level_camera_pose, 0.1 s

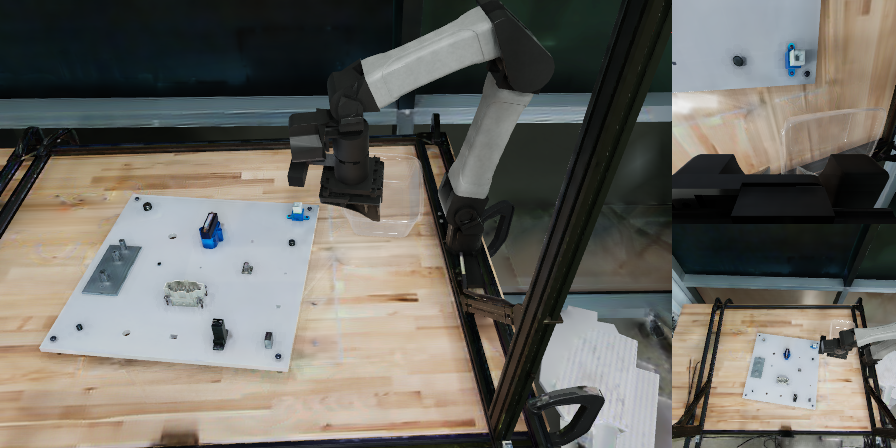R 72 633 770, 4 97 22, 14 -22 96, 40. Camera 727, 0 66 75, 100 0 0
R518658442504597522514478596040

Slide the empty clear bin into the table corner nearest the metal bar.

R520658444504597524513476596040
